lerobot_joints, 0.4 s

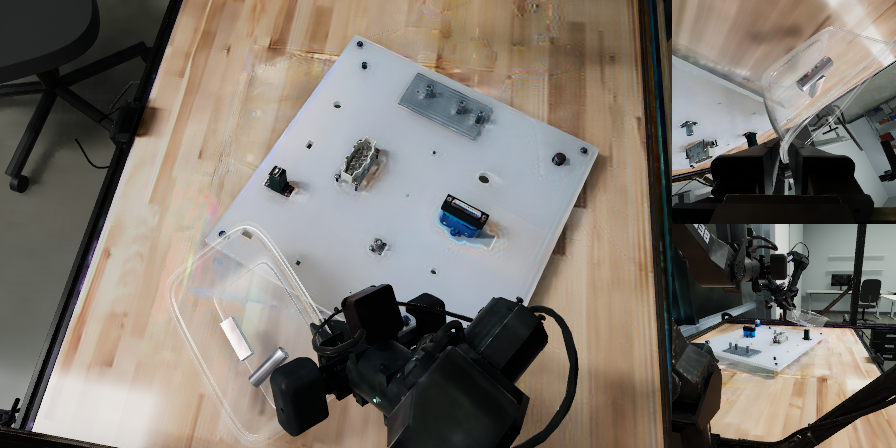R joints -33 58 32 -63 -51 -64, 181 43 121, 43 65 -63, -61 72 32, 7. Camera 50 10 708, 39 6 -92, 17 -99 1
{"j1.pos": -32.9, "j2.pos": 58.0, "j3.pos": 31.9, "j4.pos": -63.0, "j5.pos": -51.4, "j6.pos": -64.5, "grip.pos": 8}

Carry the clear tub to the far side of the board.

{"j1.pos": -30.0, "j2.pos": 58.5, "j3.pos": 35.4, "j4.pos": -57.1, "j5.pos": -55.0, "j6.pos": -38.8, "grip.pos": 0}
